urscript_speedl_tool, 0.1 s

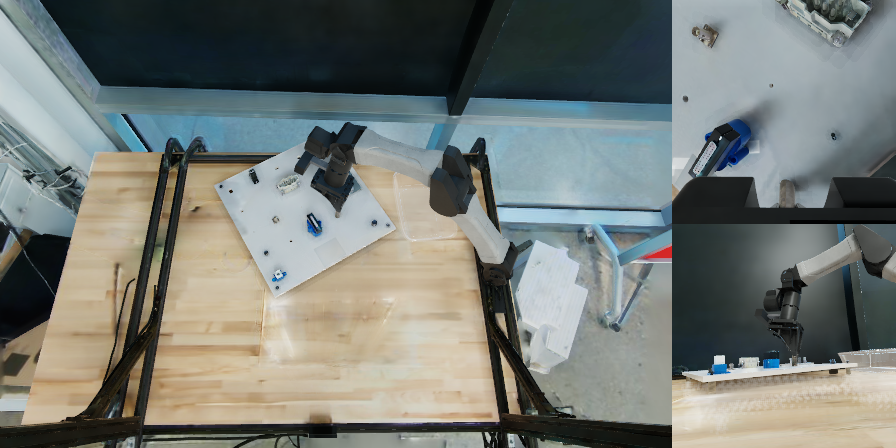R 30 990 484, -25 95 -19, 37 27 89, 13. Camera 1058, 2 92 40, 100 -2 0

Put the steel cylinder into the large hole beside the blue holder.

speedl(in_tool([-0.002, -0.022, 0.013, -0.41, 0.02, -0.08]), a=5)
rq_move(255)
